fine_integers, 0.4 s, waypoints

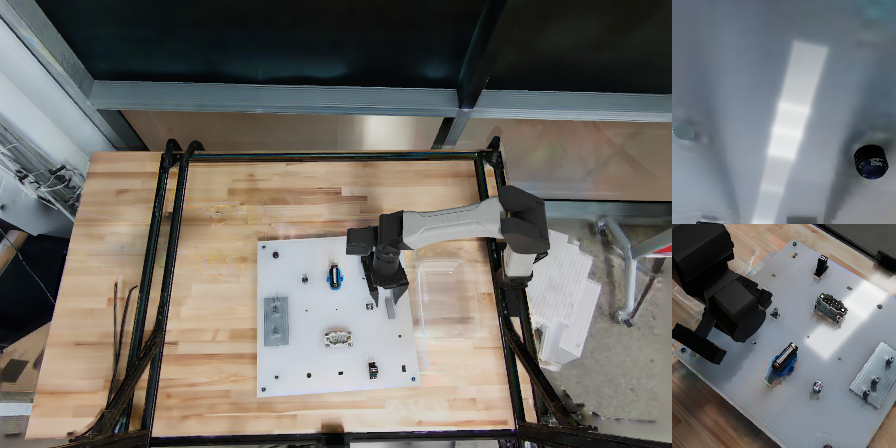R 329 71 63, -1 33 -94, -99 -16 -5, 43. Camera 471 268 1065, -2 -37 -93, -100 1 2
32863,7086,6290,-21929,18519,3249,4286

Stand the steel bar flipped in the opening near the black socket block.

31964,6989,4392,-22026,18808,3926,4236
